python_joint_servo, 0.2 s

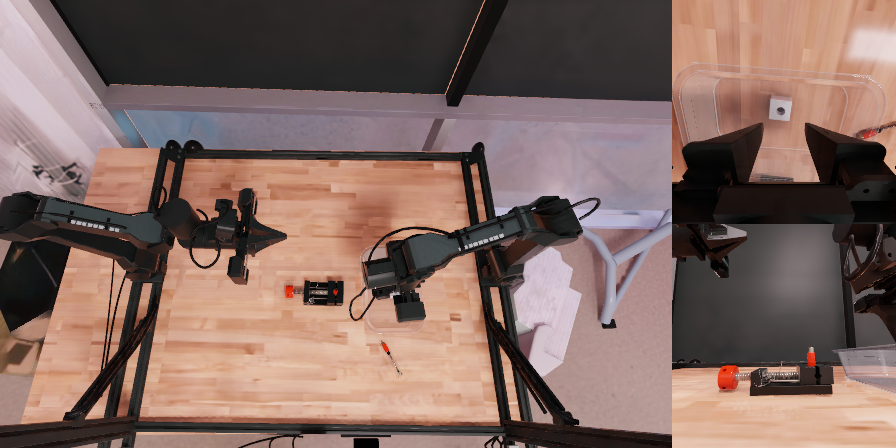R joints 11 93 65 -63 0 6, 265 54 74, -3 -1 -100, -10 99 -1, 44. Camera 463 308 1017, -4 -41 -91, -100 0 5
arm.servo_j([0.200, 1.629, 1.126, -1.097, 0.000, 0.097])
arm.gripper.move(0.044)

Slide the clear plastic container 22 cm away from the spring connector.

arm.servo_j([0.189, 1.621, 1.105, -1.071, -0.009, 0.128])
